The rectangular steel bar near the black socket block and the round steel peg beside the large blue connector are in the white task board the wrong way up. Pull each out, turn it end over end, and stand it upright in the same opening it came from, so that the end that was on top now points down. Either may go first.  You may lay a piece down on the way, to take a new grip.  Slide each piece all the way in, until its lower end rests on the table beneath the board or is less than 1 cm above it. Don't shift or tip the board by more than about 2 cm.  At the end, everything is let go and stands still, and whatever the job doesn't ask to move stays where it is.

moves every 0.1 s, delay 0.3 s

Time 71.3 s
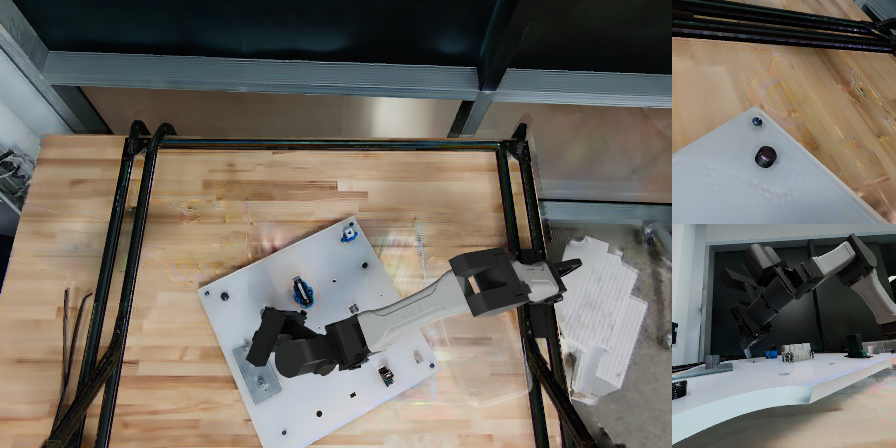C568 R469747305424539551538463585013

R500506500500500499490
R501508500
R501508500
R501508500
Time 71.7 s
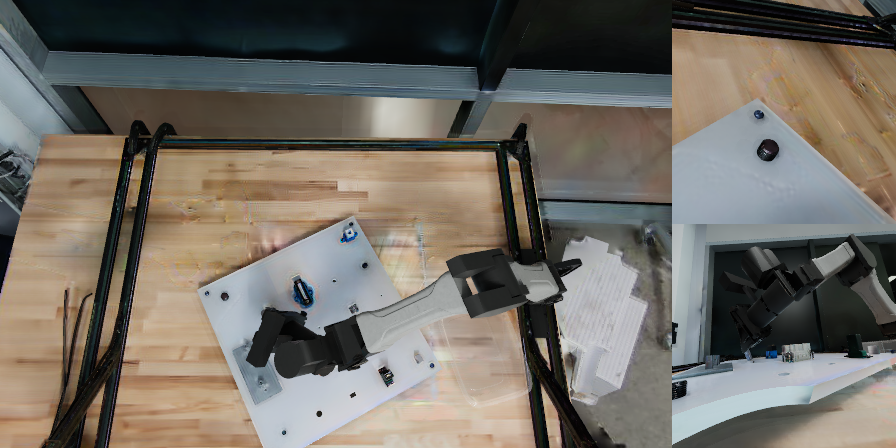C568 R469749305424540552538462584013

R501508499
R501508499
R501508499
R501507499
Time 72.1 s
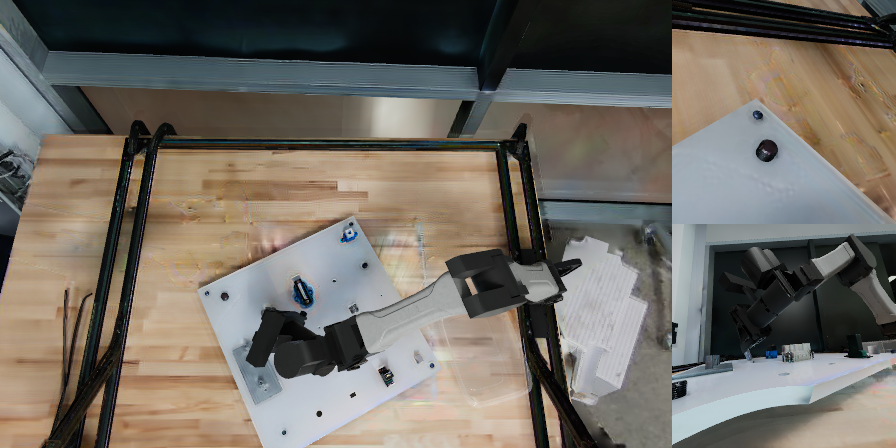C568 R469749305425540552538462584013

R501507499
R502507499
R502507499
R502507499
R502507499
R502506499
R500506498499498498490
R497505496498496499490
R497505496498496499490
R498506496494500501490
R499503498491504505490
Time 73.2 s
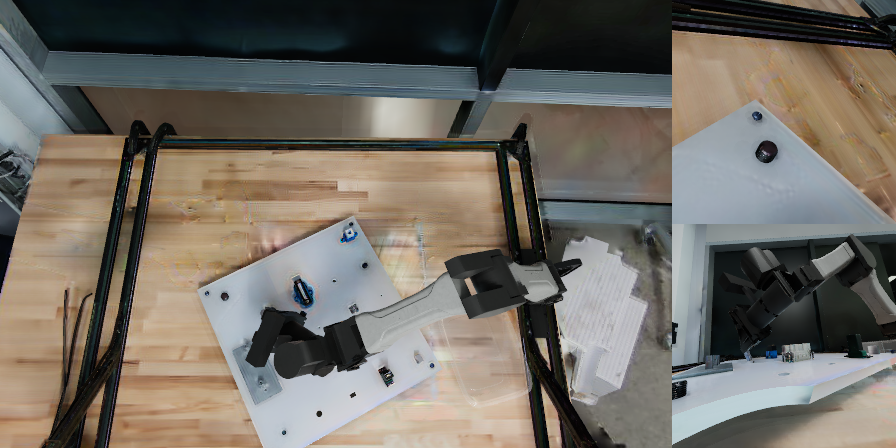C568 R469749305424539552539462584013

R500503500487509508490
R501504501484513511490
R501505502482516513490
R502506503481517514490
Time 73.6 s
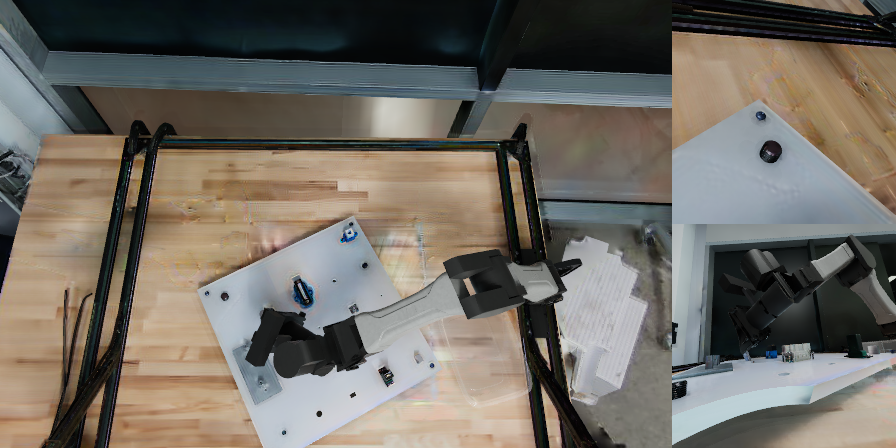C568 R469750305424539552540465585013

R503506504482518515490
R504507504483518515490
R503508503487514511490
R503508502492510508490
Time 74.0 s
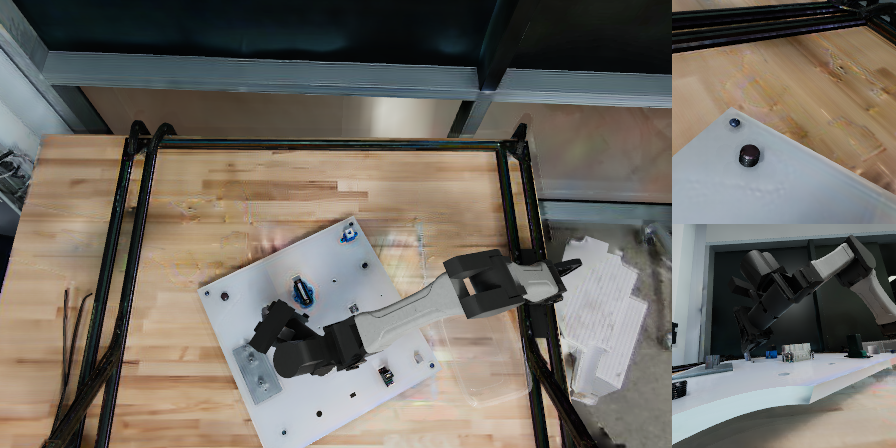C568 R470751306428537558555479581013

R501502501496506506490
R501497501498504505490
R501498501499504504490
R501499501500503503490
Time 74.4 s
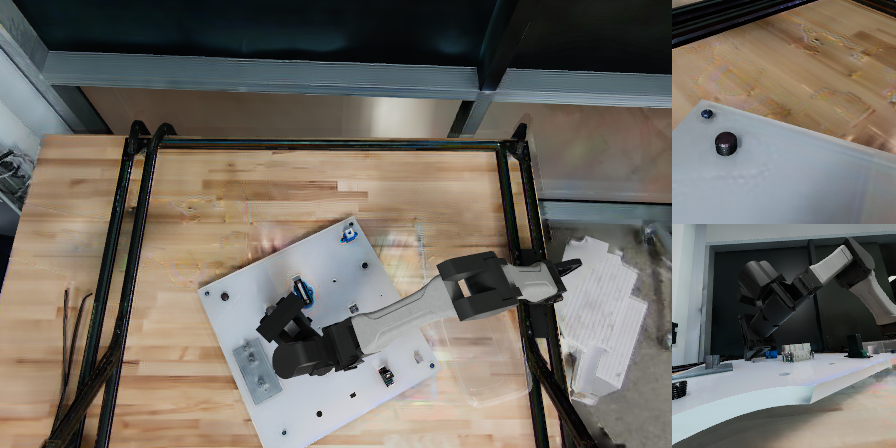C568 R471756307433538563567496574013

R501499500500502502490
R501498501
R500499501
R501499500
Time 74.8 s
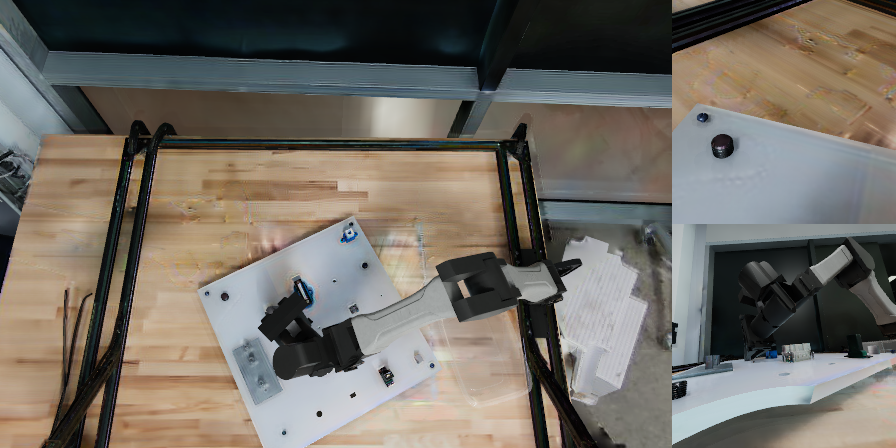C568 R471757307433537565569498572013

R501499500500501501525
R500499501500501501525
R500498500500501501523
hold
hold
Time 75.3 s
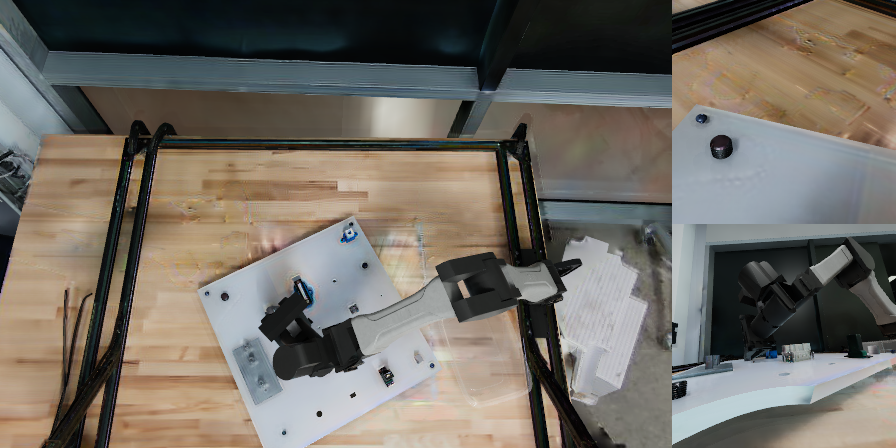C568 R471757307433537565569498572015

hold
hold
hold
hold
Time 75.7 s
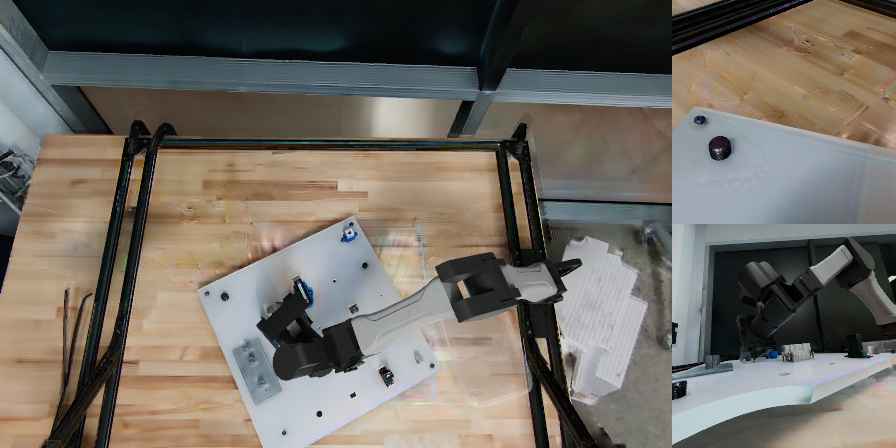C568 R471757307434536565570499571039

R499484499499500503500
R497469499498500506500
R497461499497500508500
R496453499497500509500
R496446498496500510500
R496440499496500512500
R495438499496501512500
R496440500496501512500
R507449492493500504500
R517455484491500497500
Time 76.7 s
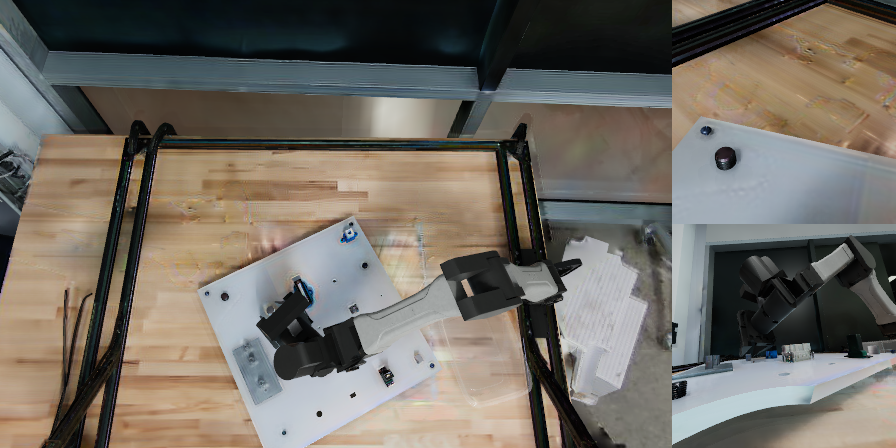C568 R471752306433536565570502572039

R508454483490500502500
R499448477486500507500
R501448479486501505500
R503449481487502505500
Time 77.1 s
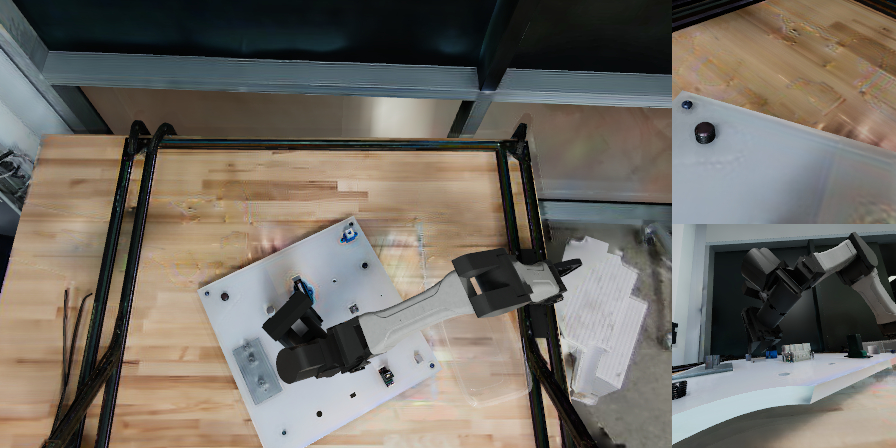C568 R478752305438544565569492572039

R495451484488502509500
R496455485489501509500
R497458488490501507500
R499460489491501506500
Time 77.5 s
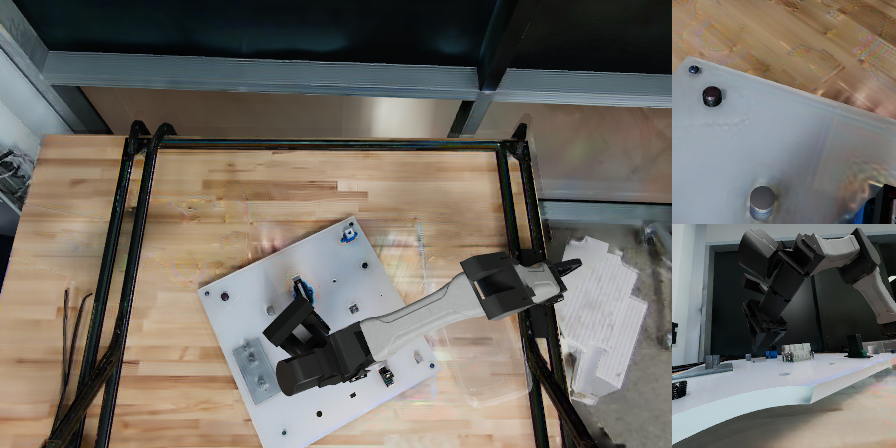C568 R483750300443554562569490572039

R496459488491501507500
R496462489492501506500
R496464490492501506500
R496467490493501506500
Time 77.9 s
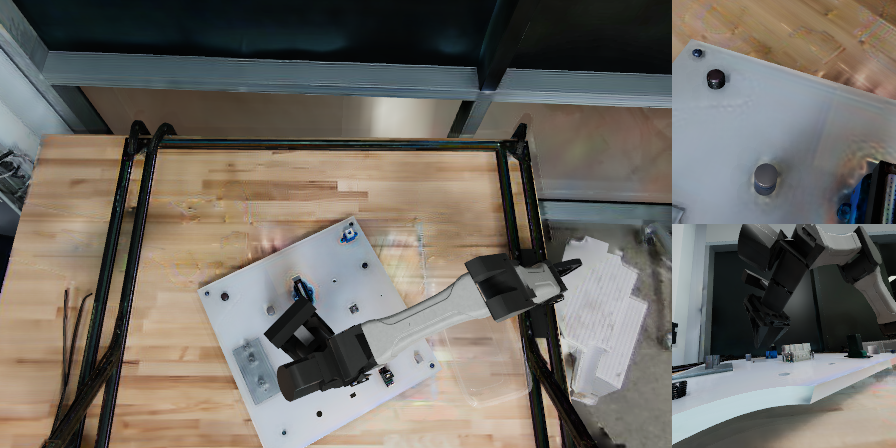C568 R486748296446559559569491572039

R496470491494501505500
R494472493495501506500
R491474495495501507500
R492478498496501507500
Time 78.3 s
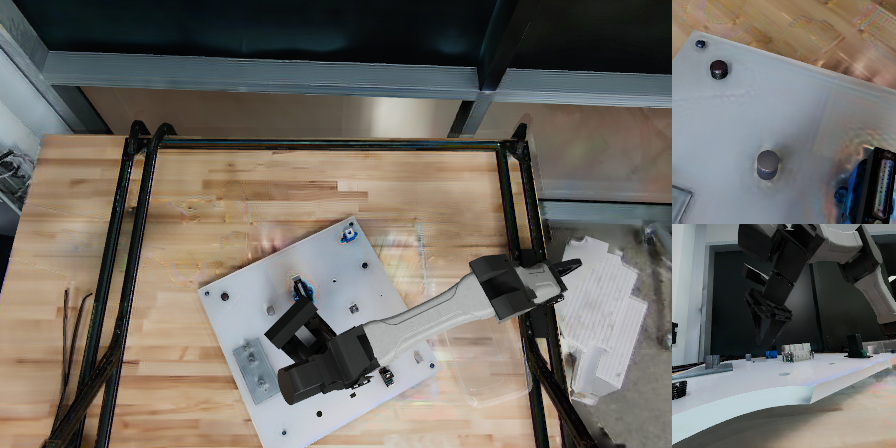C568 R488746294448563557569492572039

R492478498497501506500
R492478499497501506500
R493479499498501506500
R496485501498500504500
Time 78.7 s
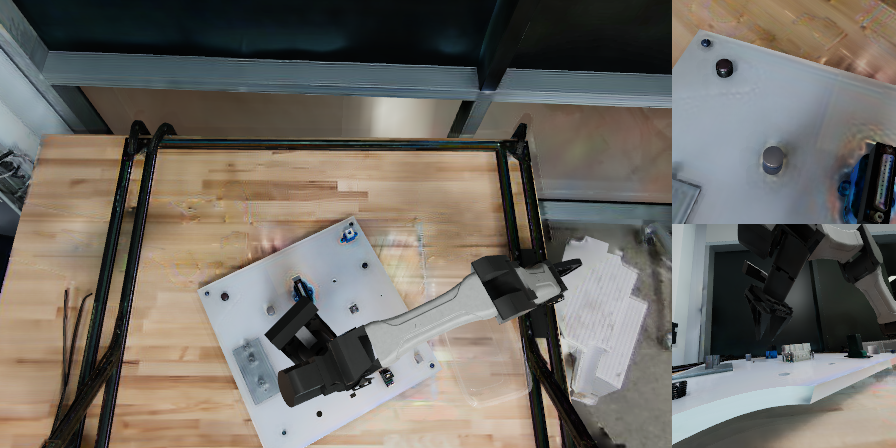C568 R488745293448564556569494572039

R498488502499500503500
R498489502
R499489502
R499490501
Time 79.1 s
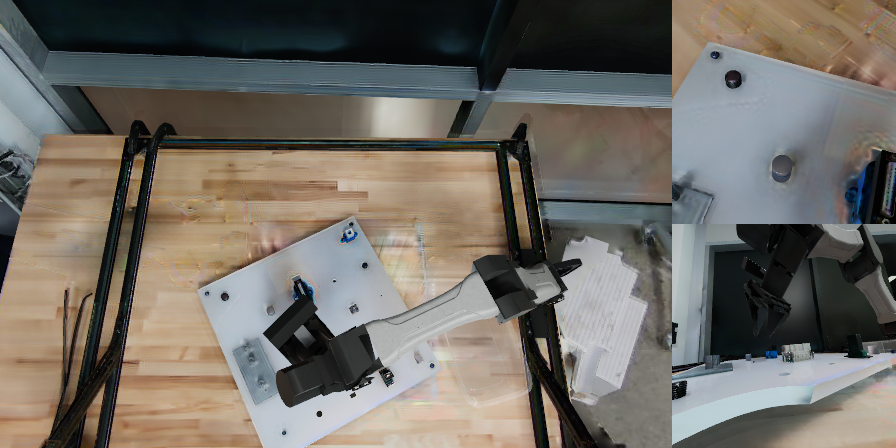C568 R486742292446563555570497572039

R500492501
R500496501
hold
R501503501
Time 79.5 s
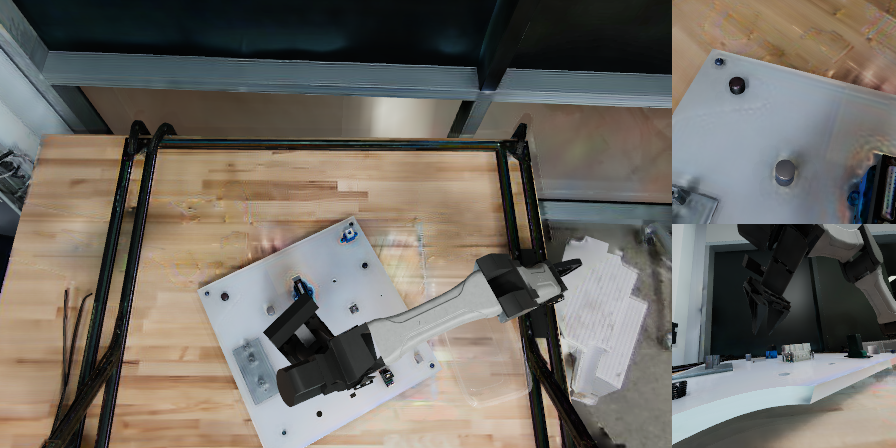C568 R486741292445563555570499572039

R501504501
R501504501
R501504501
R501504500
R501503500
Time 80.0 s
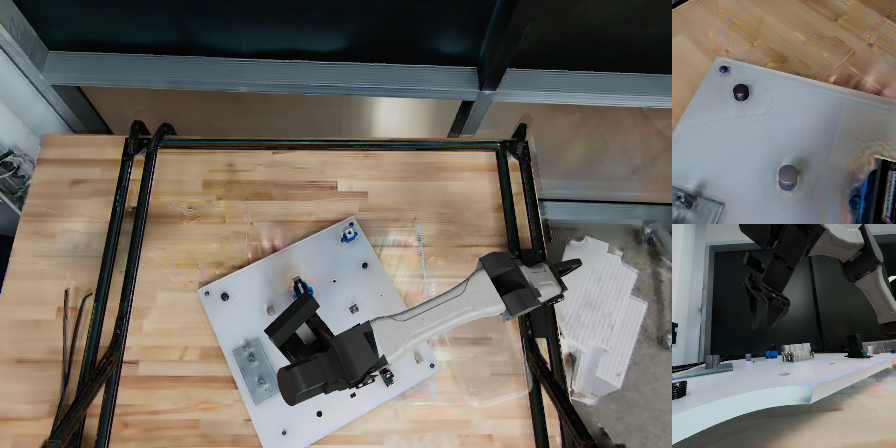C568 R486739292444562554570500572039

R501503501
R501503501
R501503501
R501503501
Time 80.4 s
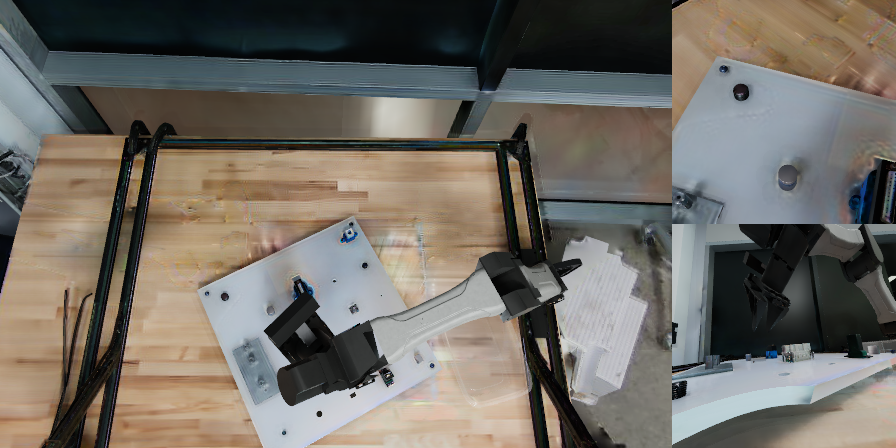C568 R486739292444562554569500572039

R501503500
R501503500
R501503500
R501503501
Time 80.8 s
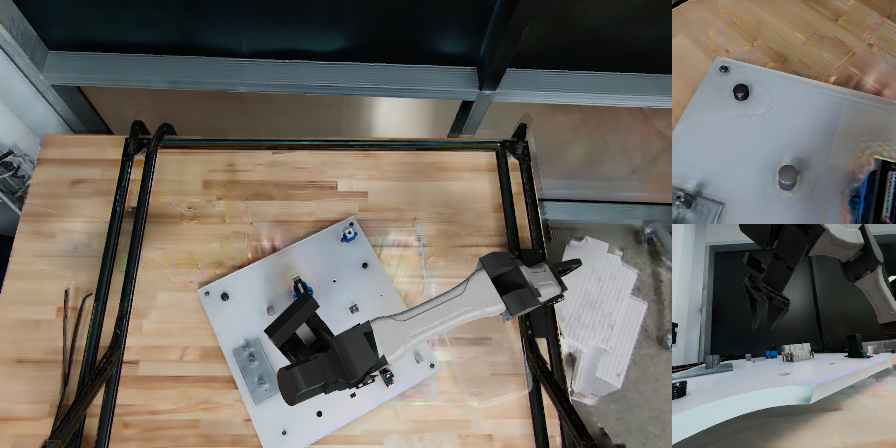C568 R486739292444562554569500572039

R501503501
R501503501
R501503500
R501502500
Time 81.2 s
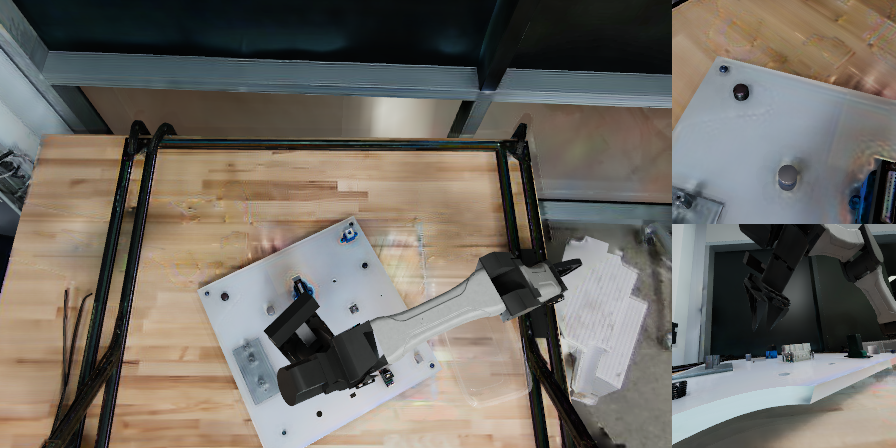C568 R486739292444562554569500572039

R500502500
R500502501
R500502501
done
